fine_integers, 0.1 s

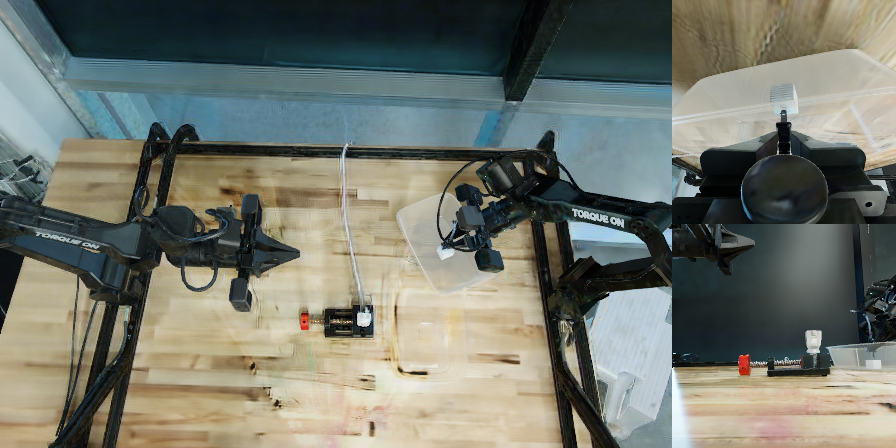R 235 -119 59, 63 13 -77, -19 98 1, 12. Camera 456 300 1024, 2 -42 -91, -100 -4 0
23473,-11865,5902,-2283,24350,1003,1221

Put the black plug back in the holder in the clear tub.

23480,-11869,5306,-2314,24324,977,0
